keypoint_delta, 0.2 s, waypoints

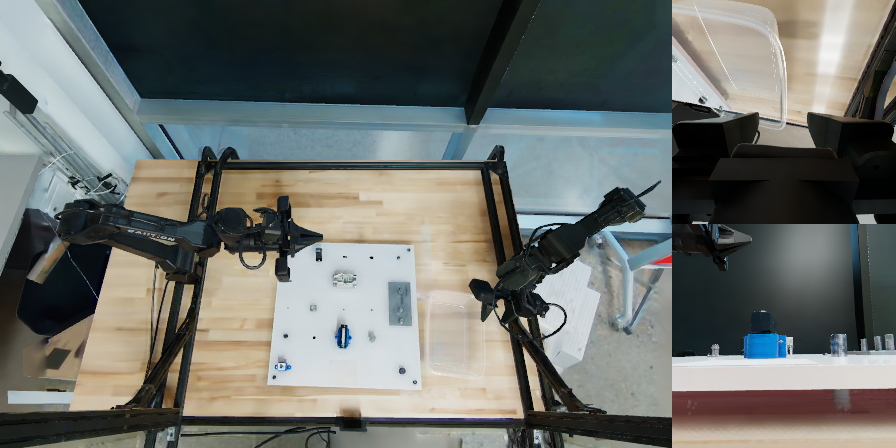R 385 948 181, -30 76 -58, 95 27 -14, 49. Camera 1046, 0 91 42, 100 0 0

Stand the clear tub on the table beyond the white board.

R499507499495499500504501500
